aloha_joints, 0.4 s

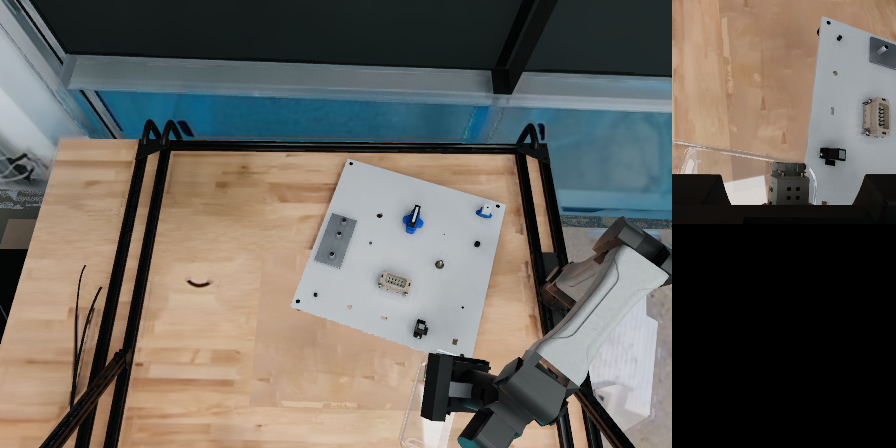R joints 48 98 83 -66 35 50, 263 191 138, 51 -29 -81, -15 -96 25, 32. Camera 462 311 1037, 1 -42 -91, -100 -2 0
[0.845, 1.719, 1.449, -1.153, 0.610, 0.874, 0.43]

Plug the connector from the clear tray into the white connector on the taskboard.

[0.503, 1.612, 1.393, -1.184, 0.543, 0.574, 0.00]
